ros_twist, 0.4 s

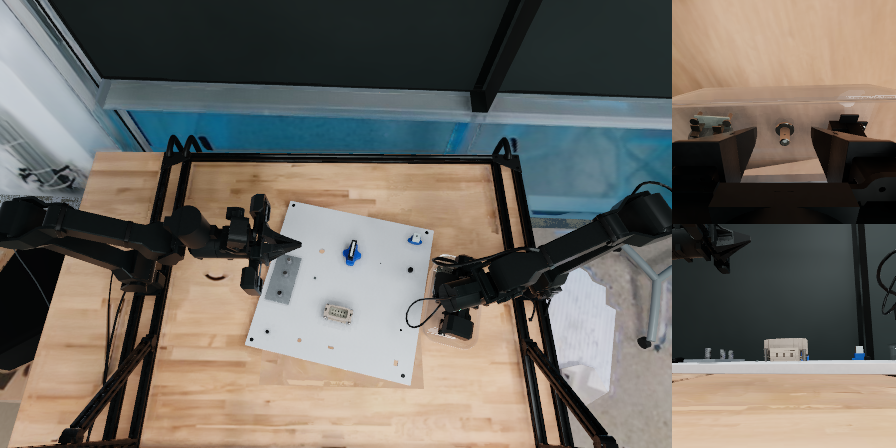R 195 40 19, 25 -7 -97, 25 97 0, 53. Camera 456 307 1022, 1 -42 -91, -100 -2 0

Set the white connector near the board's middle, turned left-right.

twist: {linear: {x: 0.002, y: -0.001, z: 0.031}, angular: {x: 0.01, y: -0.01, z: 0.00}}
gripper: {position: 0.054}
